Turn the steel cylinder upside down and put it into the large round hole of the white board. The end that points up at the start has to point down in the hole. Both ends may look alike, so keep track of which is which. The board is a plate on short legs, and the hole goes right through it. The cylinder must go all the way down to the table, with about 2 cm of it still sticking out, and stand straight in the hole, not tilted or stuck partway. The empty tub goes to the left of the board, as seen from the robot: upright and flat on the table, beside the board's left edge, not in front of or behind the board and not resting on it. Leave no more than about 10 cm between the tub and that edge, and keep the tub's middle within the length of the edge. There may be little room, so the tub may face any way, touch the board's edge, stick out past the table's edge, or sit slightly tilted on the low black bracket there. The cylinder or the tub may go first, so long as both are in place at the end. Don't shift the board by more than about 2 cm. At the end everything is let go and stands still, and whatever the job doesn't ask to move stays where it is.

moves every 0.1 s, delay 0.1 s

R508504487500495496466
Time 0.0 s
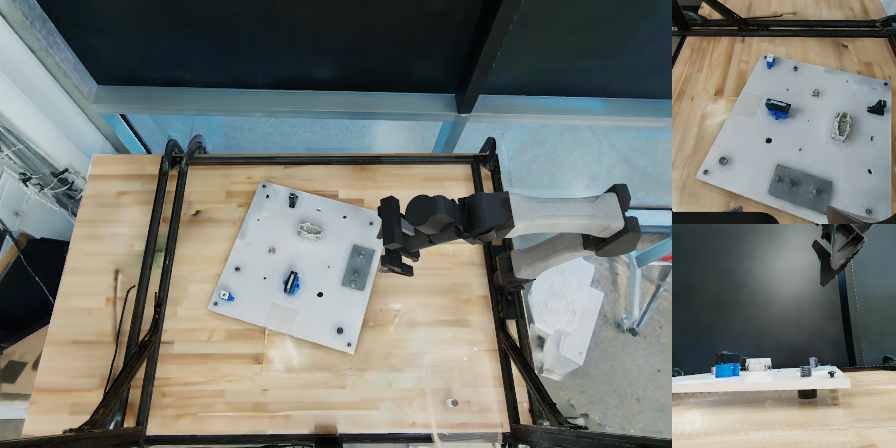C566 R528712329425566499499500600073

R515508475501491492466
R520510468501488489479
R526514465502487486500
R529518467503487484505
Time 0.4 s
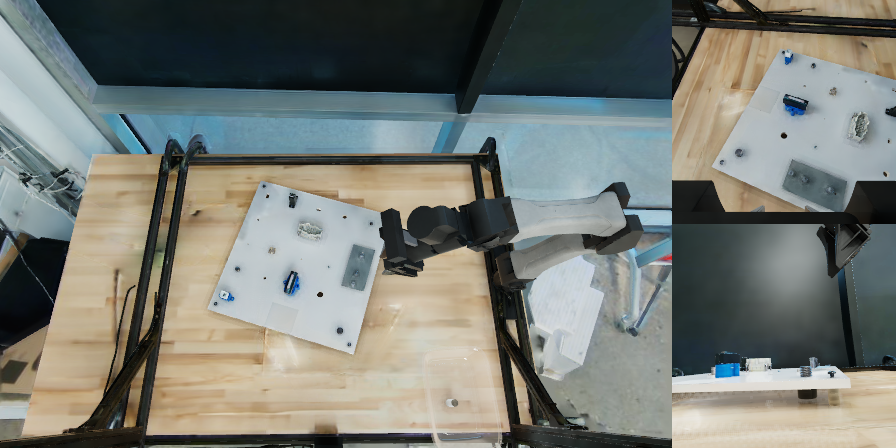C566 R530712321428569493490500599038

R529521469504488483500
R530524469505487481500
R530524469506487481500
R529522471506488482500
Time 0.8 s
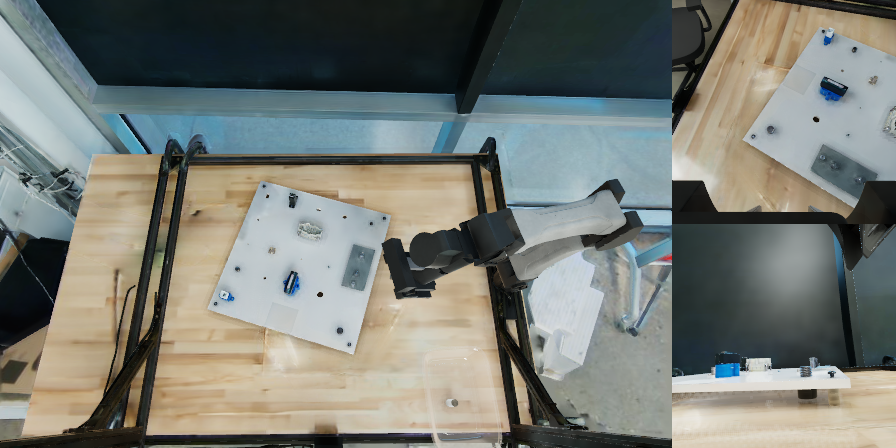C566 R537715309438576484475500597041

R530521471507488483500
R530520471508489483500
R528519473508490484500
R529520473508490484500
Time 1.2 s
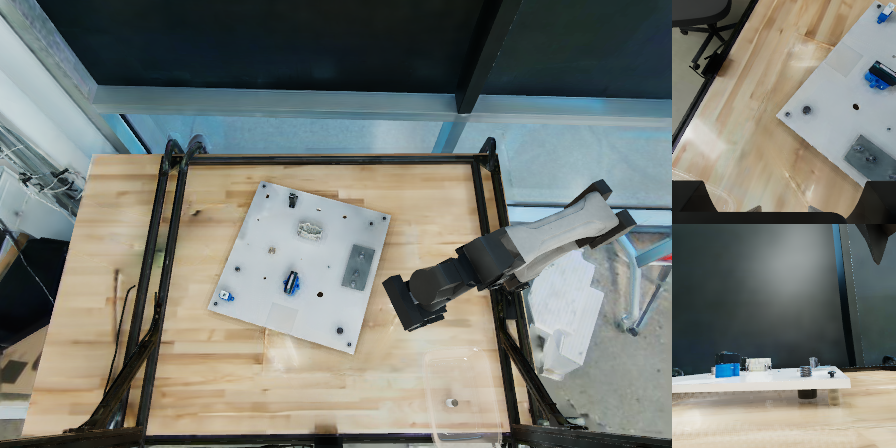C566 R544719297451584478459500591041

R529520474509490484500
R528519476509490485500
R528519475511490485500
R528520474512489485500
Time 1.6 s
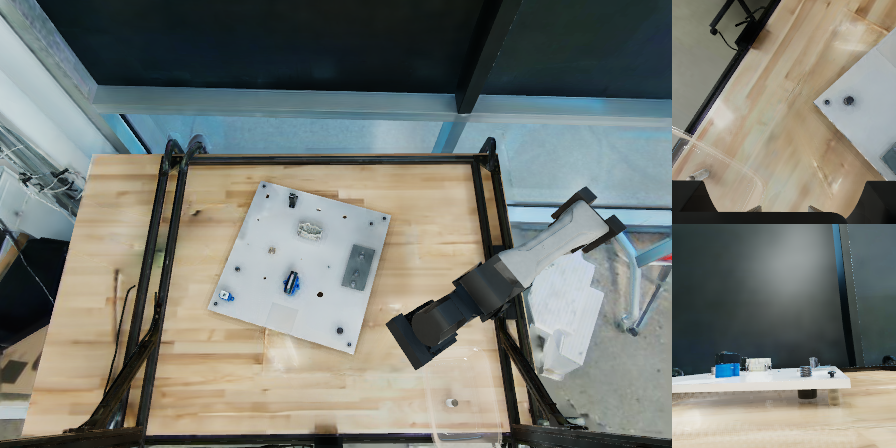C566 R550723286464591477447500585041

R526519477511490486500
R527521477512490486500
R528522478513490486500
R525519481512491488500
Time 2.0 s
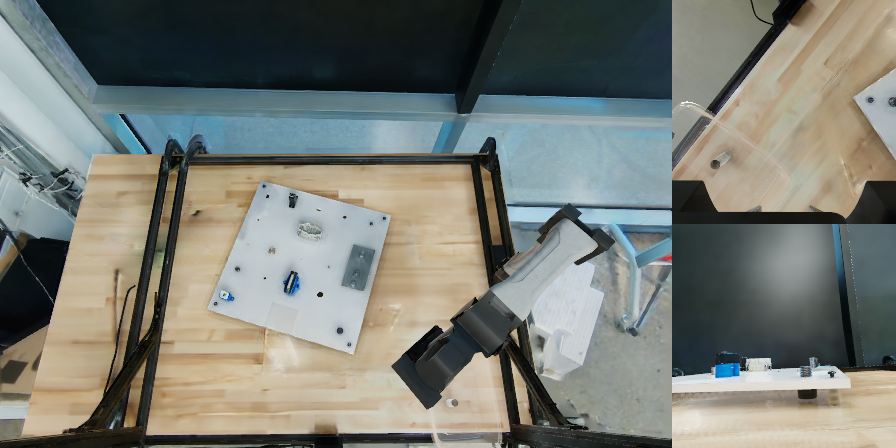C566 R557728276478596481436500577041

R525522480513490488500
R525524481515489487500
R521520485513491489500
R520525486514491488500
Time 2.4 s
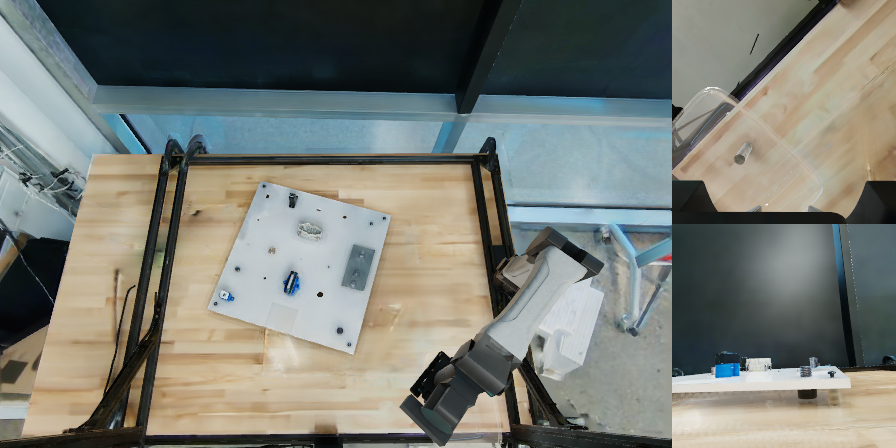C566 R562733266489599488427500568041

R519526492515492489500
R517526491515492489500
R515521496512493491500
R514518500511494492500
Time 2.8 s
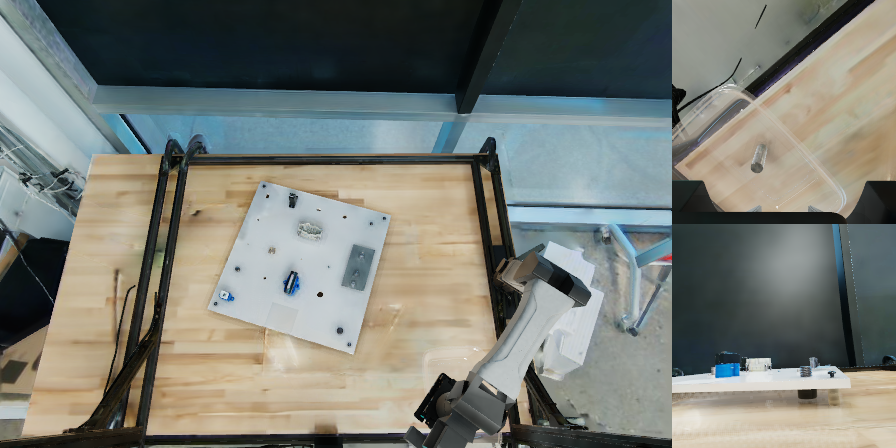C566 R566740260497600498421499562041

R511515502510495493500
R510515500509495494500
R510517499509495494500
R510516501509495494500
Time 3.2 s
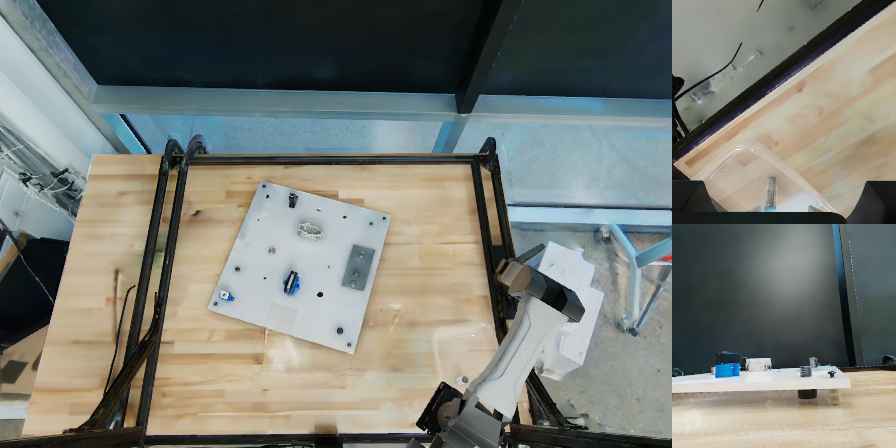C566 R568744258501600504419499558041

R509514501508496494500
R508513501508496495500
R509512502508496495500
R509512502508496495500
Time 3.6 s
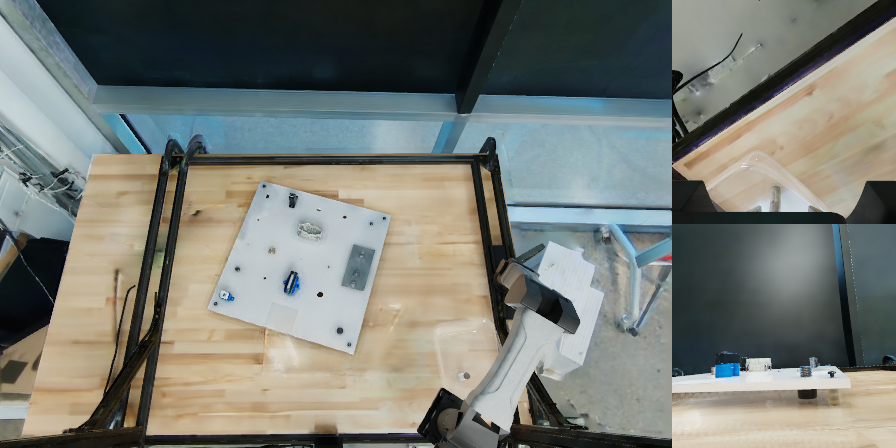C566 R569746256504600507417499555041

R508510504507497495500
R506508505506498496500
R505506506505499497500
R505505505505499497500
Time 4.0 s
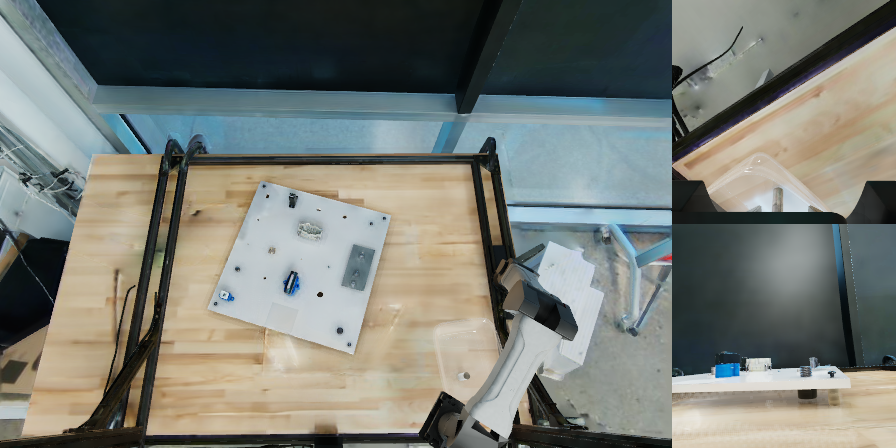C566 R570748256505599510416499554041

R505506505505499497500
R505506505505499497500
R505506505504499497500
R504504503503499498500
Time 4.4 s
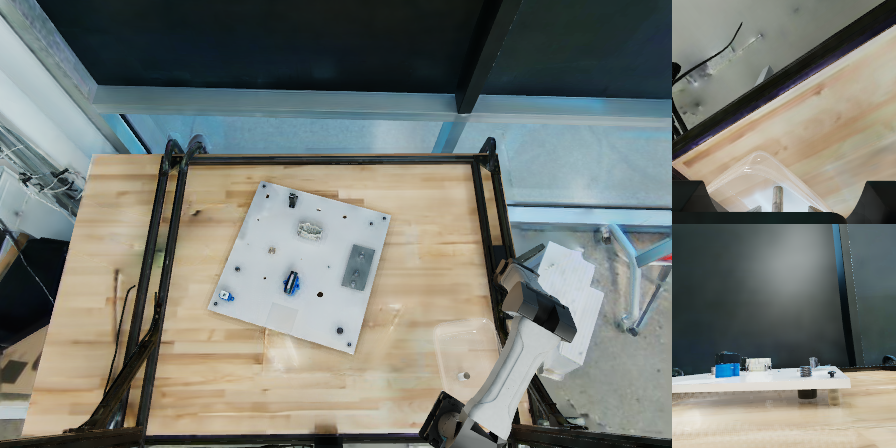C566 R570748256506599512416499554041

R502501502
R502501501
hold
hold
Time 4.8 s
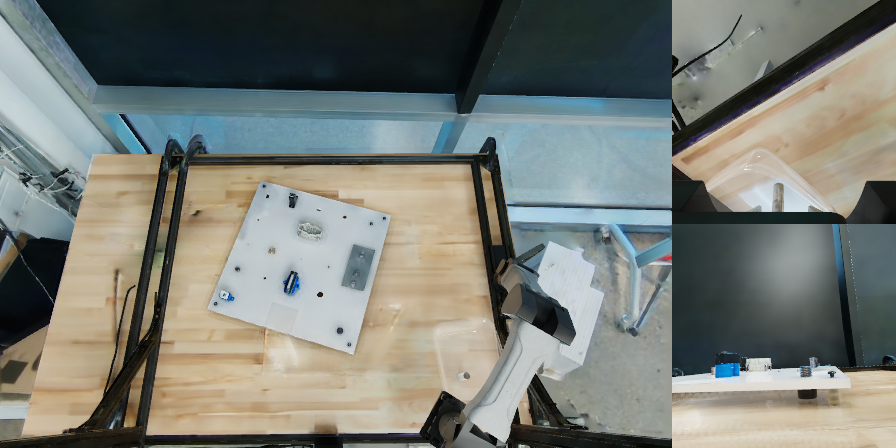C566 R571749257507599514415499553041

hold
R506501512
R512501521
R515499527
R508491515496501502500
